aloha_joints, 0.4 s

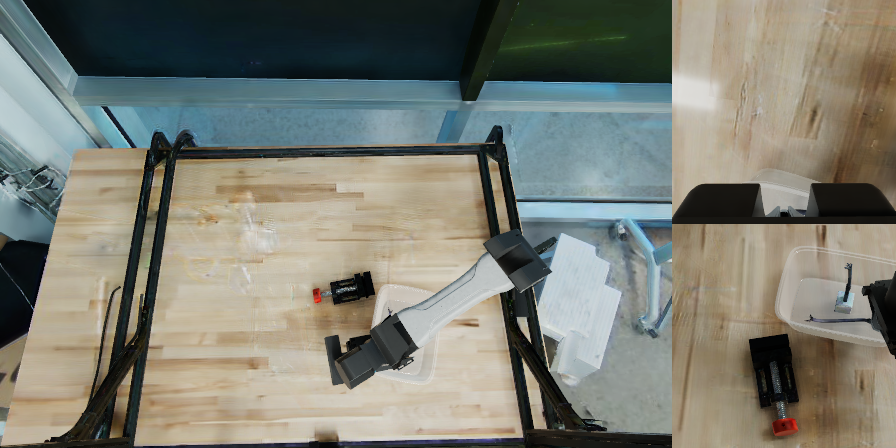R joints 30 119 93 -58 7 19, 334 182 52, 15 -6 -99, 18 -98 9, 5. Camera 446 319 1074, -1 -40 -92, -100 1 0
[0.519, 2.084, 1.625, -1.006, 0.127, 0.328, 0.07]

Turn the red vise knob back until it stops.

[0.519, 2.084, 1.625, -1.006, 0.127, 0.328, 0.36]
